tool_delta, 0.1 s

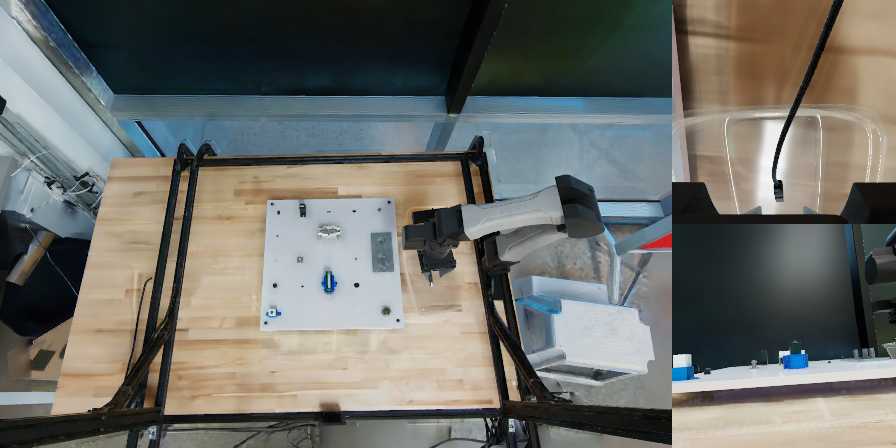R 257 1027 284, 4 100 0, 99 -4 13, 36. Camera 1078, -1 92 39, 100 1 0

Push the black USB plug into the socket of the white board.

R499501501499499499499
